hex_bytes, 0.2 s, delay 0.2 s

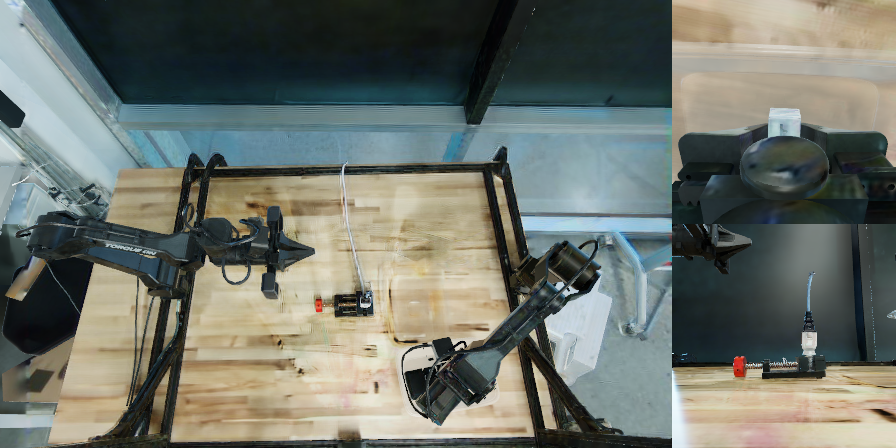R 235 994 63, 0 100 0, -98 0 -19, 25. Camera 1034, -1 90 43, 100 1 0

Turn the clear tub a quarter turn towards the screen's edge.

8378168397FD8028A5FFF
